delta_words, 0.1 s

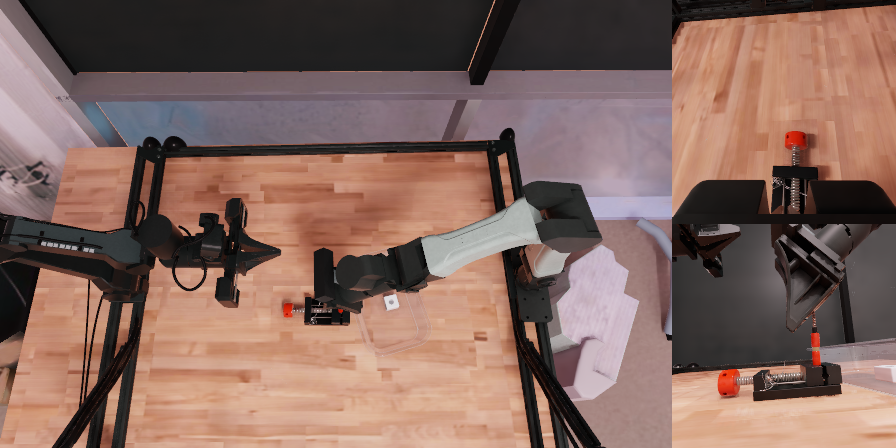R -8 991 231, -73 67 -9, -3 9 99, 3. Camera 1081, 1 92 38, 100 -1 0

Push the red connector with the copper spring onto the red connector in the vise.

R right 3 down 1 away 1 tipright 1 close 3
